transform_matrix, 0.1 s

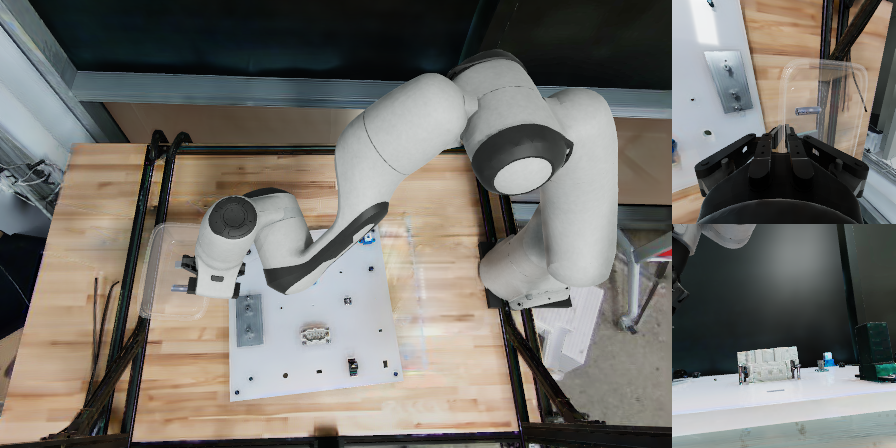R 709 35 138, 32 -2 -95, 95 -4 32, 6. Camera 476 314 1041, -4 -40 -91, -100 2 4
matrix: 0.043 0.945 0.324 0.709 0.999 -0.038 -0.022 0.035 -0.008 0.324 -0.946 0.138; gripper: 0.006

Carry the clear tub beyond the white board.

matrix: -0.002 0.942 0.336 0.727 1.000 0.000 0.005 0.041 0.004 0.336 -0.942 0.099; gripper: 0.000
